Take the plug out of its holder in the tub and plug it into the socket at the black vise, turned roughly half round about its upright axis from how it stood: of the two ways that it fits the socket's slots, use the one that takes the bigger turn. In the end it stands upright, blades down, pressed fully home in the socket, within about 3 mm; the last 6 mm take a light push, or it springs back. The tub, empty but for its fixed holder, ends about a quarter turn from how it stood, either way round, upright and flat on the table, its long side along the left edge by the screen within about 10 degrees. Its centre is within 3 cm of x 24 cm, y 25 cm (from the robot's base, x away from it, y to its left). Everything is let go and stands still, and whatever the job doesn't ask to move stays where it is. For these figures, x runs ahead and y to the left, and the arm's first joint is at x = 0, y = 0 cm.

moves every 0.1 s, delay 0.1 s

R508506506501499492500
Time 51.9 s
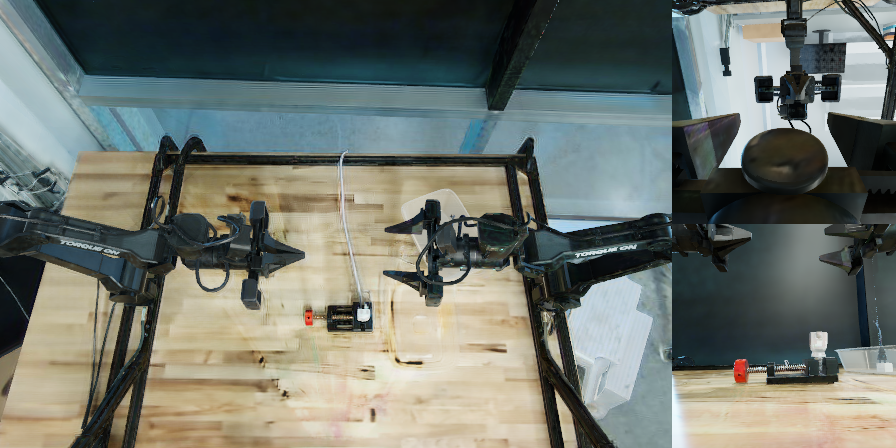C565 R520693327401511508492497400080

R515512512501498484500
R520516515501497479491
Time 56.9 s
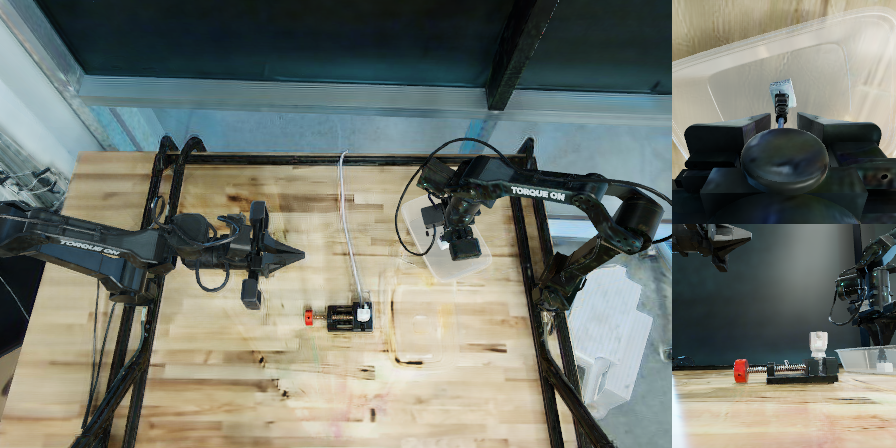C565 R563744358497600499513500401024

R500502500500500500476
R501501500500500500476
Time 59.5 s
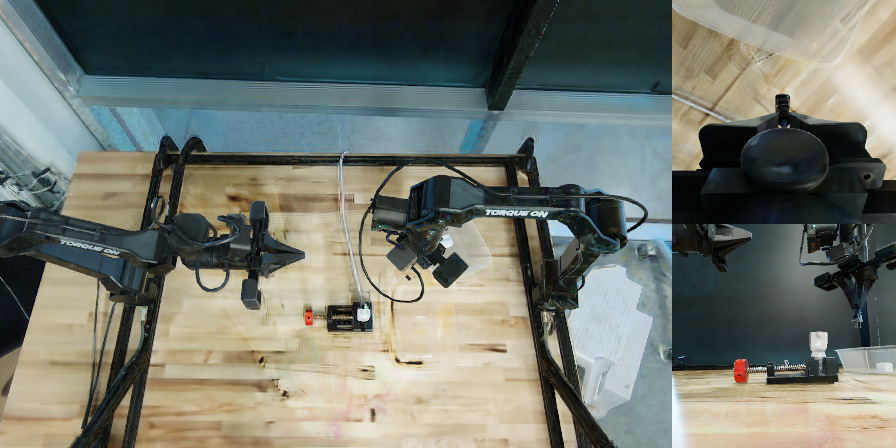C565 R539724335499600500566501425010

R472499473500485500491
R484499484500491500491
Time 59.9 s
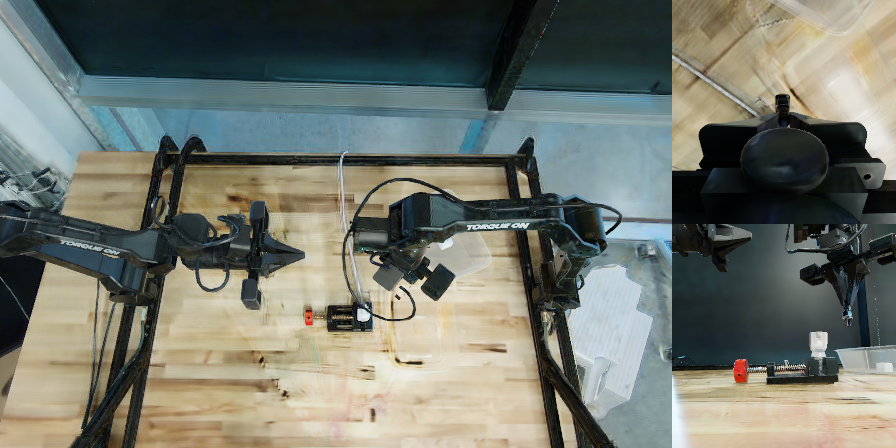C565 R530724327499600500577500436010

R473498474500487500491
R484499484500492500491
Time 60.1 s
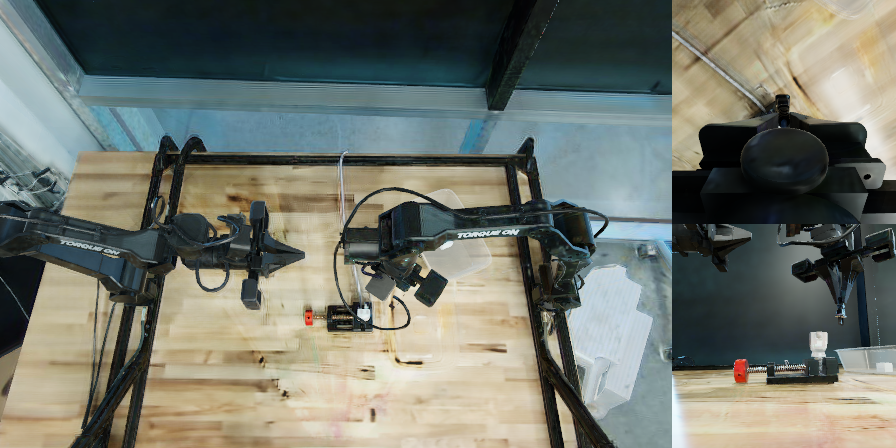C565 R525724323499600500582501443010

R485498487500492501491
R484499486500491500491
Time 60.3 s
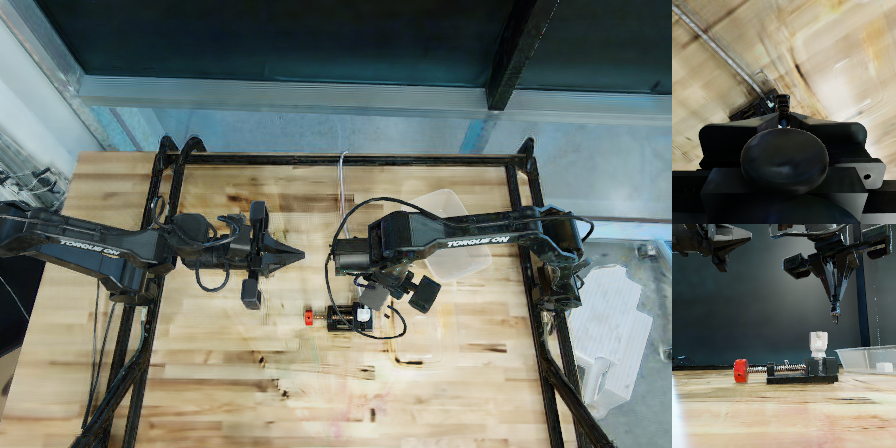C565 R522724320499600500585500448010

R484499484500490500491
R487499488500492500491
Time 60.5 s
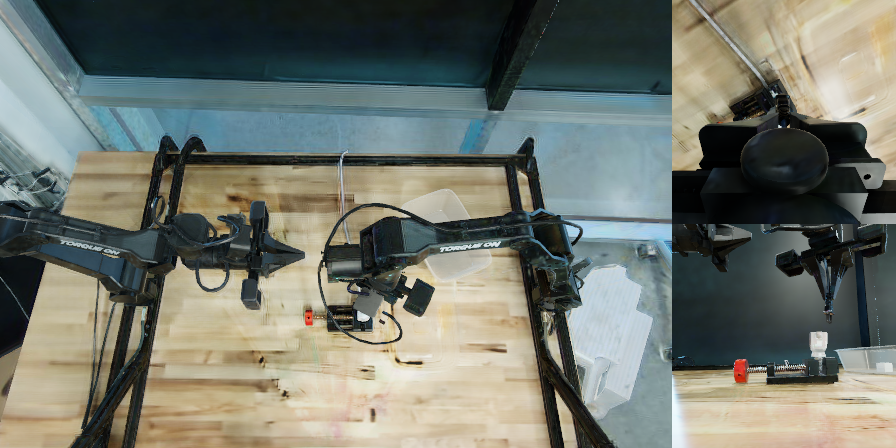C565 R518724316500600500589500455010

R490499491500494500491
R491498493500493501491
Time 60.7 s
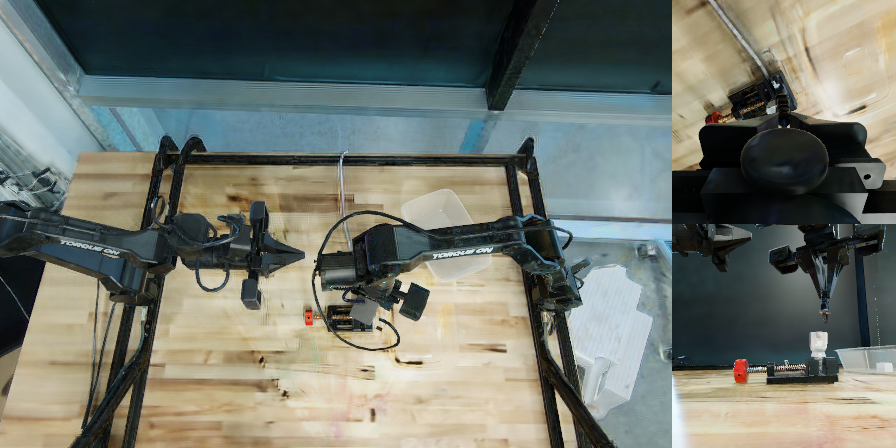C565 R516724314500600500591500459010

R493499493500493500491
R494499494500493500491
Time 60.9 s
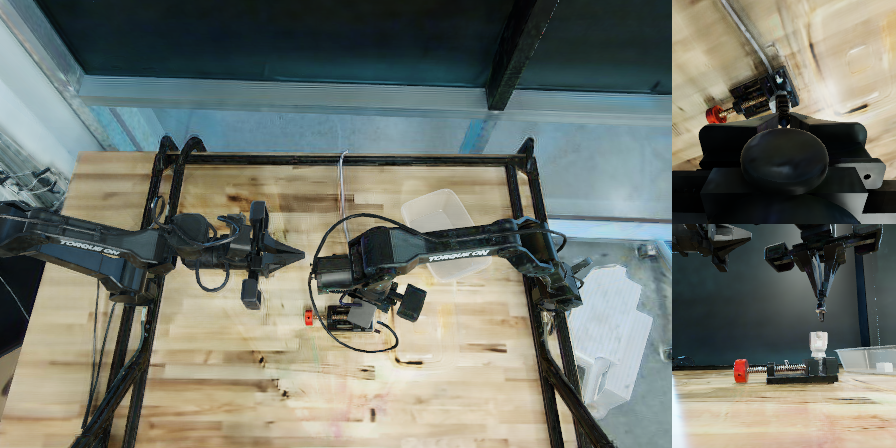C565 R515724314499600500592501462010

R495499496500494500491
R496499496500494500491
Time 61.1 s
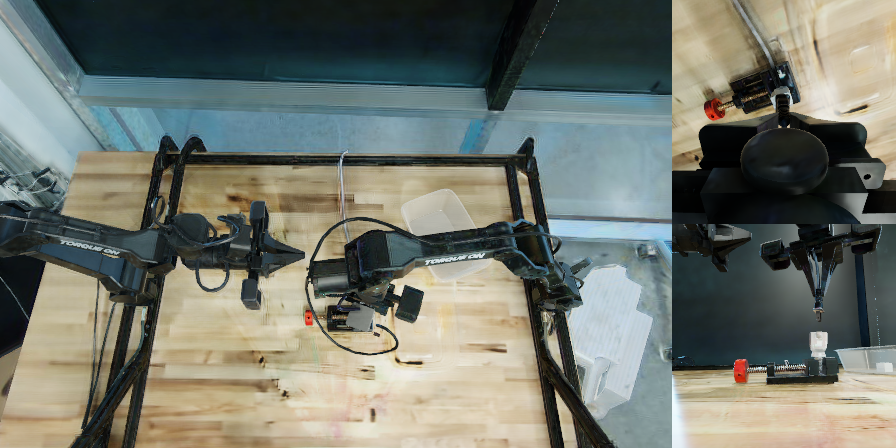C565 R514724312500600500594500467010

R495499496500495500491
R496498496500495501491
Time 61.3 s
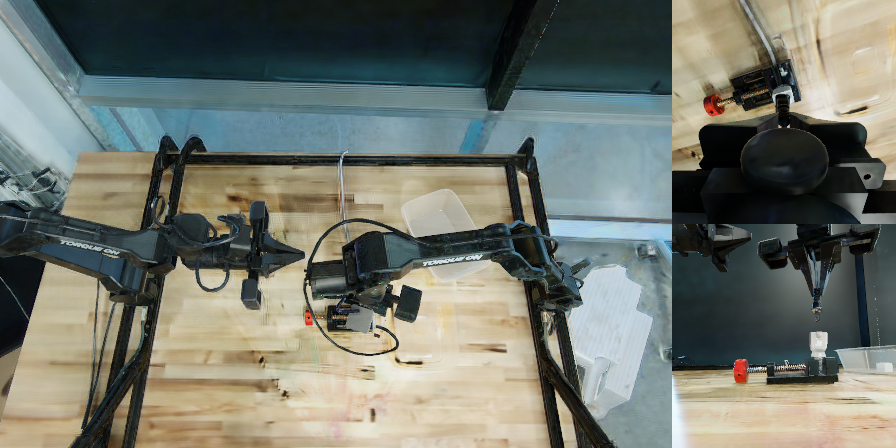C565 R513724312500600500595500470010

R497498497500497501491
R498499499500494500491
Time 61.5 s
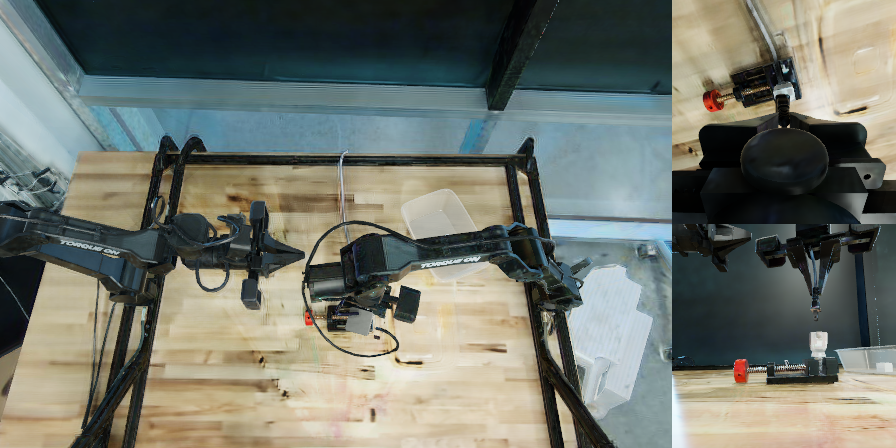C565 R512724311500600500596500473010

R499499500500491500491
R500499500500493500491
